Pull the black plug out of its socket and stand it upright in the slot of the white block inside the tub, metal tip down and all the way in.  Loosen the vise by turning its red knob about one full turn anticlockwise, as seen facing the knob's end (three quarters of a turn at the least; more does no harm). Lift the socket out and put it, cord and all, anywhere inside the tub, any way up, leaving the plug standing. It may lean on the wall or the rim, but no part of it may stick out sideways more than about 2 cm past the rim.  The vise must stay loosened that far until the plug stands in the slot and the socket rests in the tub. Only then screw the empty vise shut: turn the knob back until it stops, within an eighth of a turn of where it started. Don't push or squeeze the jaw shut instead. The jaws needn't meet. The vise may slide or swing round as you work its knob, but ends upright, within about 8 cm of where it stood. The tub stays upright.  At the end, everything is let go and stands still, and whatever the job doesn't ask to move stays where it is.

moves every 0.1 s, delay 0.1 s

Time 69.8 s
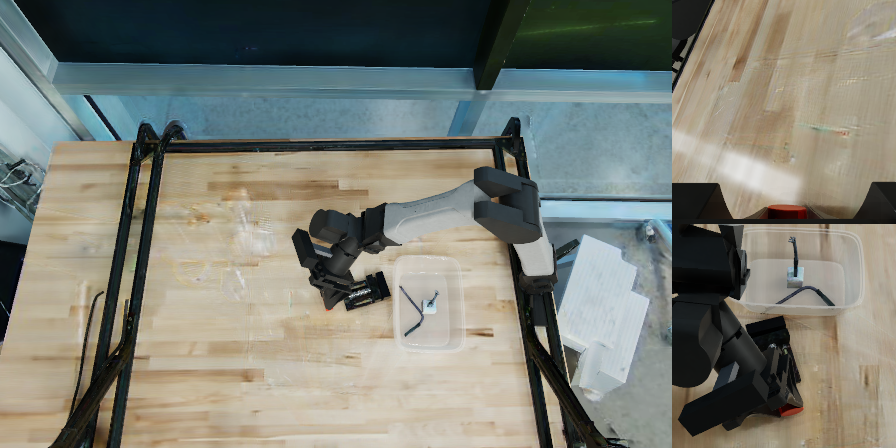C566 R498766315445567451473541587032

R495497511532503511490
R495497511532503511490
R495496511532503511490
R495496511532503511490
R496496511532503511490
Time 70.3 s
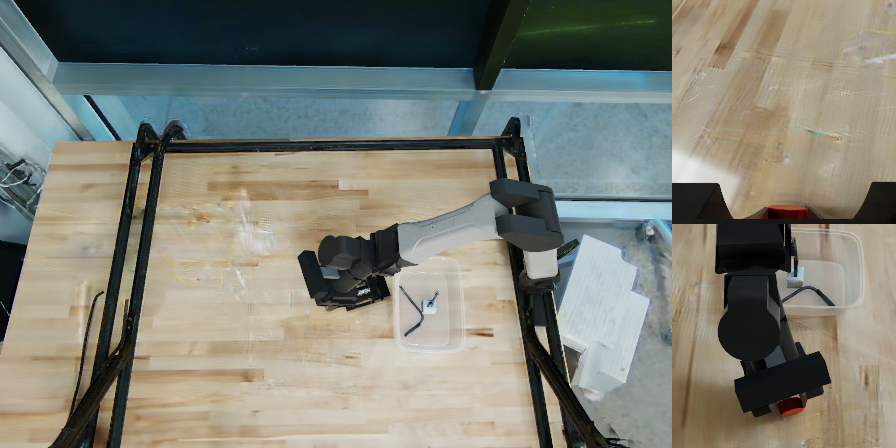C566 R498766315437574478469503595032

R496495511531504512490
R497495511531504512490
R497494510530504511490
R498494509530503511490
R498494509529503510490
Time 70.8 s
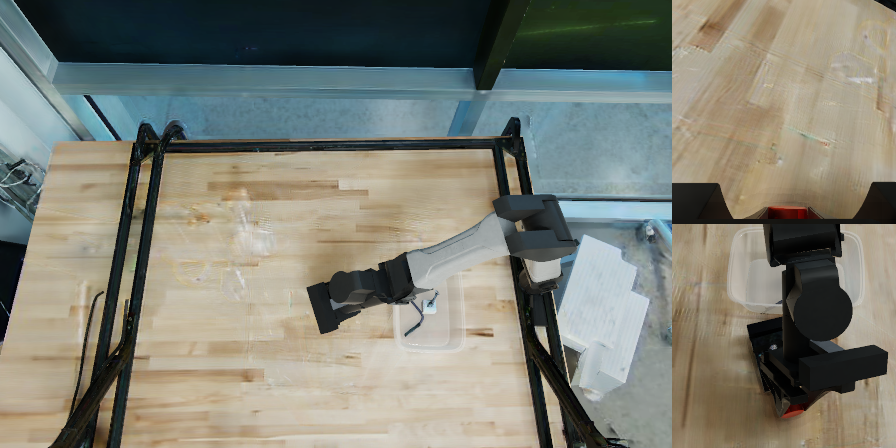C566 R497766316429571501470469590032

R498494508529503511490
R497495508529503511490
R497494508529504511490
R498493507529504512490
R498493506528503512490
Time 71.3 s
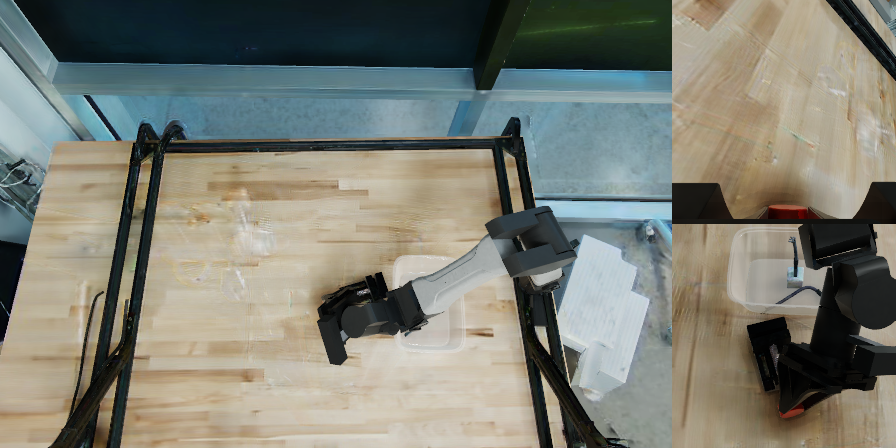C566 R497766315422557525475435572032

R498493506527503512490
R499494505524503510490
R500495504521503509490
R500496503514502506514
R500497502508502504511
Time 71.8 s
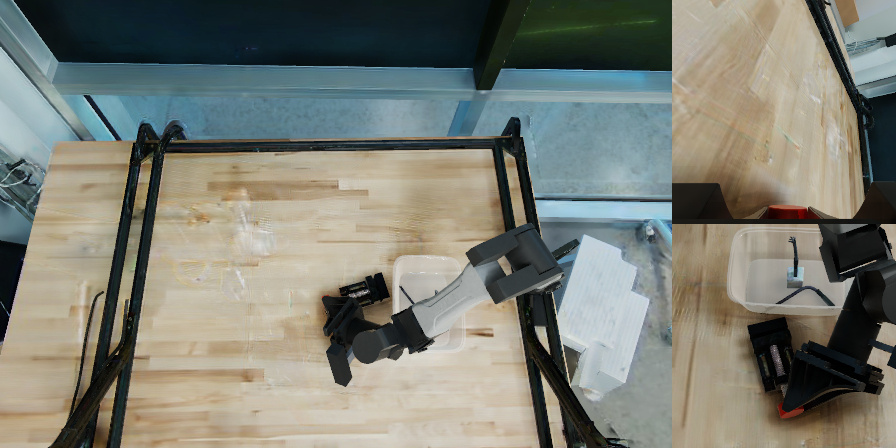C566 R497765315417541538481416551032

R501498501501502501510
R503504498496500497500
R504503496489500494504
R506502493483500492505
R506499490477499489509
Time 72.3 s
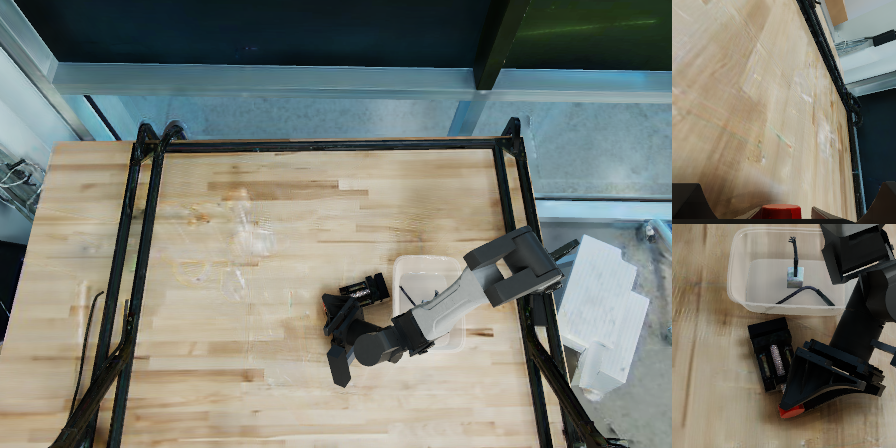C566 R497764316418540541484415551044

R507497488474498489506
R507495488472498488506
R506494488471498489500
R503492490470499490500
R502490493470499491500
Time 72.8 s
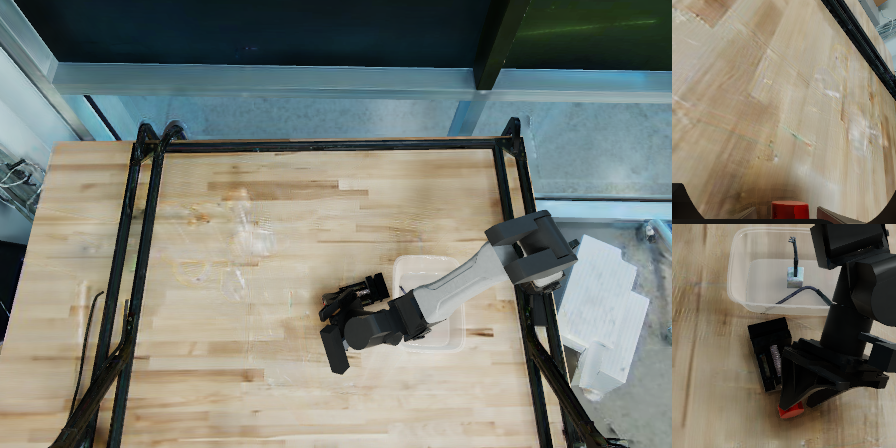C566 R498765314423559525475437573052

R501489494470499492500
R500487493470499492500
R499485493470499493500
R498483492470499494500
R498482492470499494500
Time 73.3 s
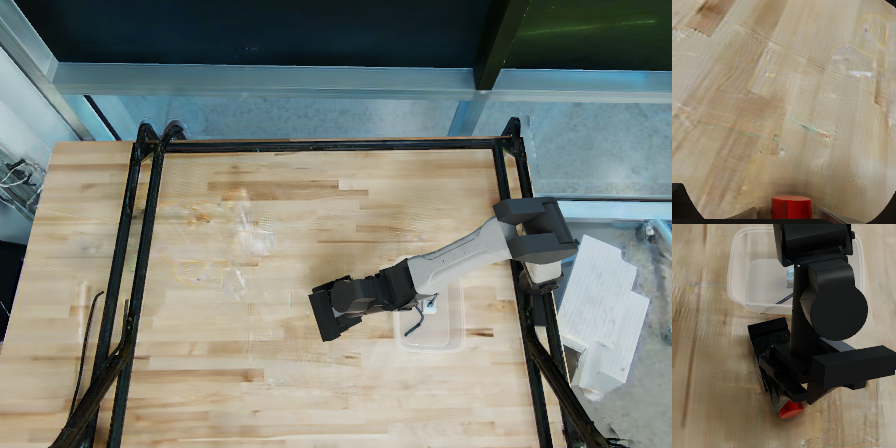C566 R499767316433574503470469590052

R498480492470499494500
R497479492471499495500
R497480492471498494500
R498484492471498494500
R498488493471498493500
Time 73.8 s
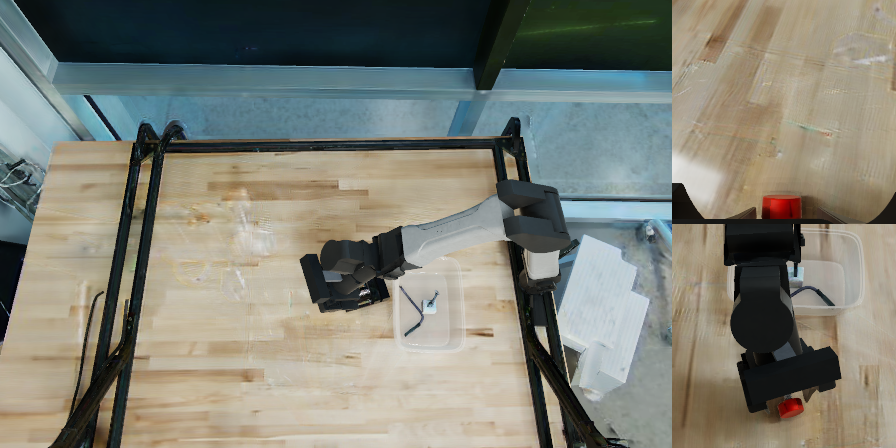C566 R498764317438575478471504596052

R500494493471498491500
R501497493471498490500
R501497493471498491500
R500495493471499492500
R499496493474499493490
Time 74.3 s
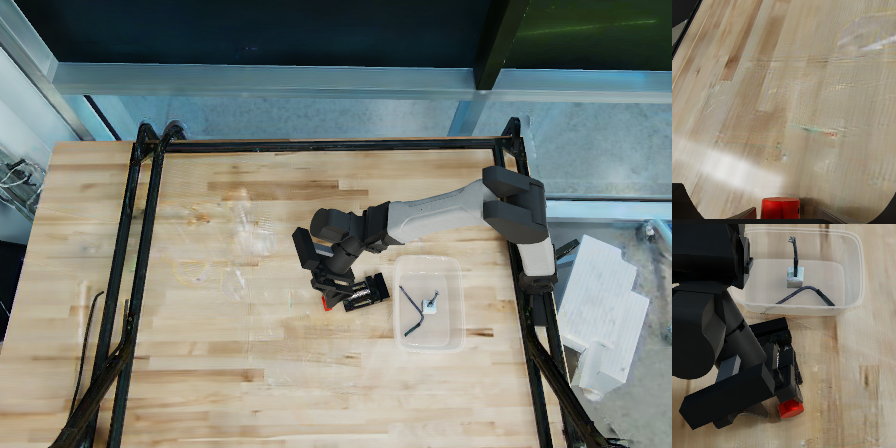C566 R498764318446568451474542587052

R498497493476499494490
R498495493483499497494
R498499496489500498505
R497499496492500499500
R495498496495500500500
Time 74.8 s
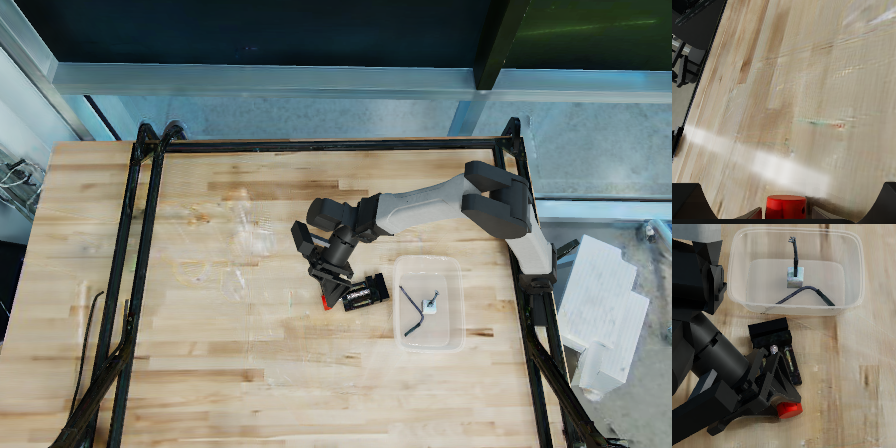C566 R499766316450559437477561576042

R495500497
R495499499
R495499499
R495499499
R495499499
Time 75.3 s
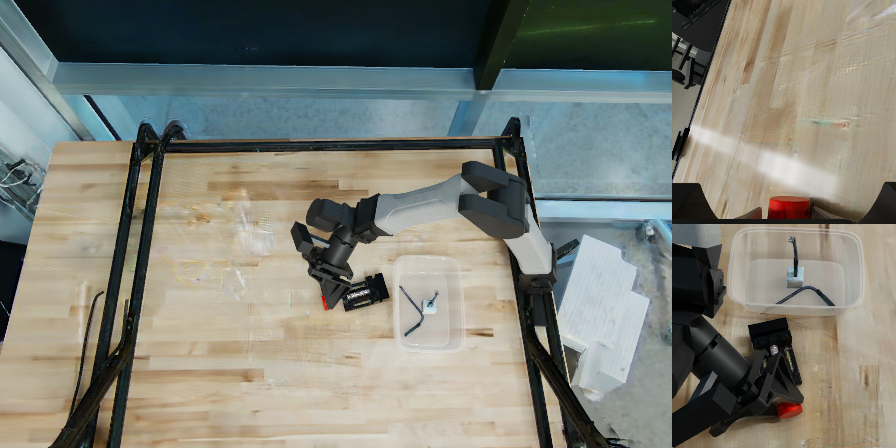C566 R499766316450558436478563575042

R496499500
R496499500
R496499500
R497499500
R497499500
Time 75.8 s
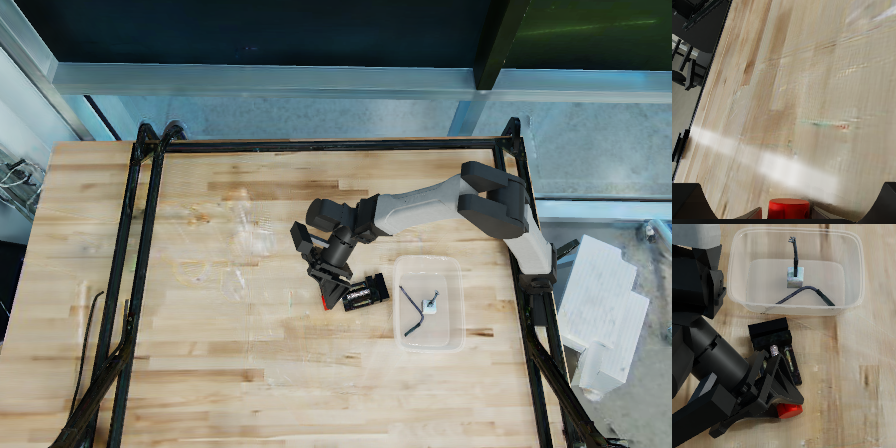C566 R498766316450558436478563574042

R498499501
R498499501
R498499501
hold
hold
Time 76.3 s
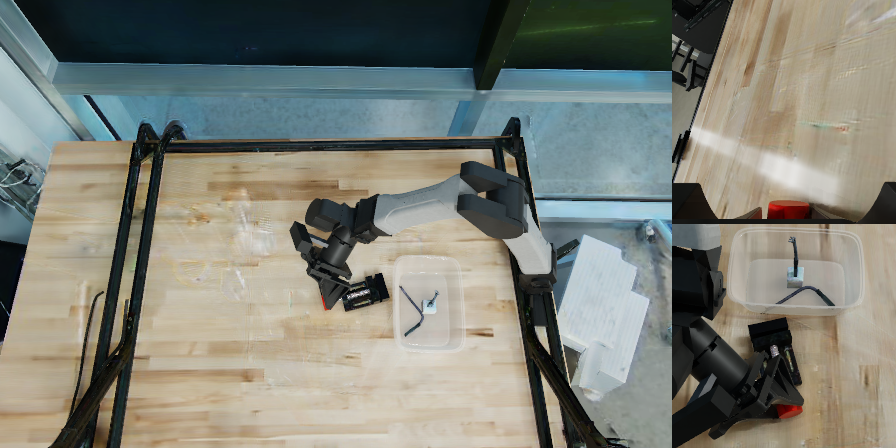C566 R498766316449558436478563574042

hold
hold
R500499500501500500475
R500499500501500500475
R500499500500500500485
R500500501501501500486
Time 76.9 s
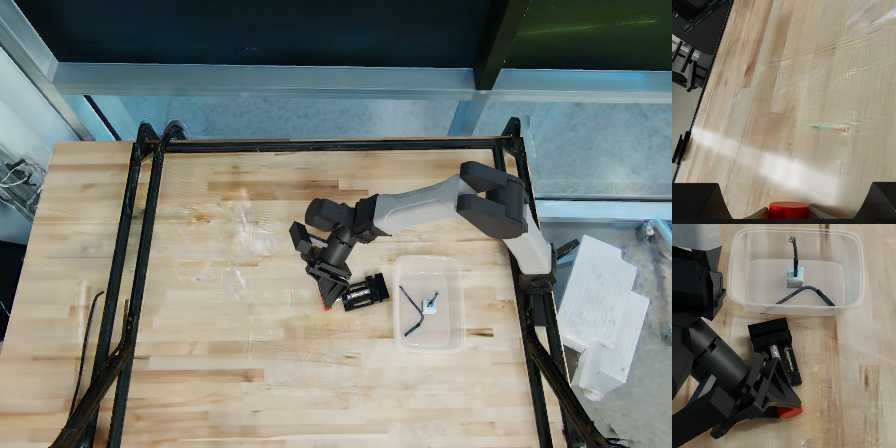C566 R498766316449557436478563574032

R500500501501501500486
hold
R500500502502501501490
R499500503503501501490
R499500503507501503490
R499500504511501504490
R499499505518501506490
R499498505524500509490
R499498505528501510490
R498498506529501511490
